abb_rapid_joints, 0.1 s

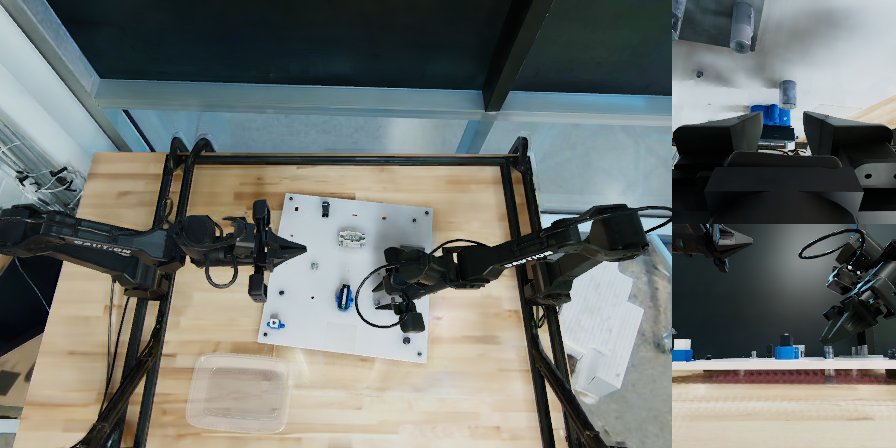R joints 1 90 36 9 -5 -6, 381 26 65, 71 11 -70, -16 99 0, 35. Camera 467 283 1053, 1 -41 -91, -100 0 -1
MoveAbsJ [1.5,89.6,36.1,8.8,-5.5,-5.5], vmax, fine, tool0;
g_MoveTo 35.1;

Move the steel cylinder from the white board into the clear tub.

MoveAbsJ [1.3,89.9,35.7,9.7,-5.7,-5.5], vmax, fine, tool0;
g_MoveTo 36.2;
